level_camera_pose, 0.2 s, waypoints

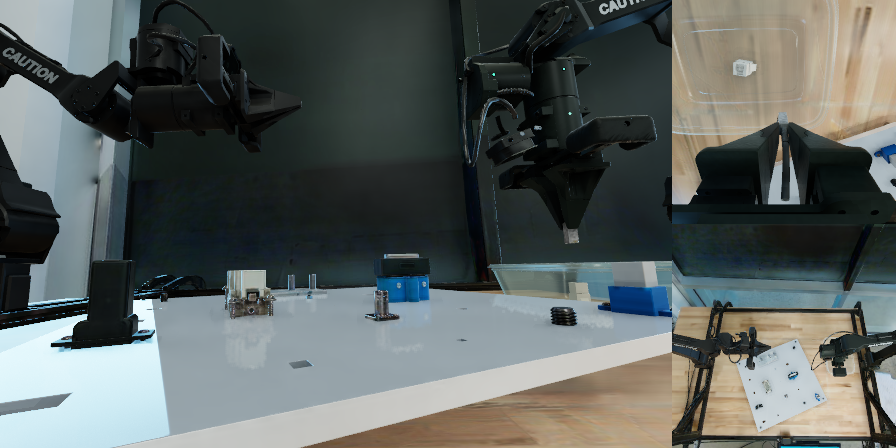R 282 -50 371, 2 100 0, -2 0 -100, 8. Camera 64, 0 -14 99, 100 2 0
R571488343502600500498500400008

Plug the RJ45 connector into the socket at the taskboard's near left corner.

R570487341502600500500500400000
